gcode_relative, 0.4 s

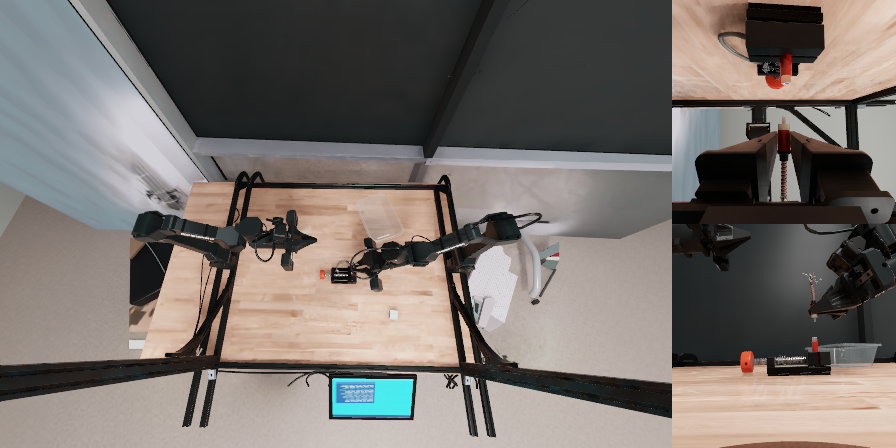R 408 48 111, 89 11 -44, -11 99 2, 11. Camera 460 315 1058, 2 -42 -91, -100 -3 -1

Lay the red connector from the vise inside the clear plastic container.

G91 G1 X-18.8 Y-37.2 Z-0.9 A6.1 B12.2 C-10.0 S0.0
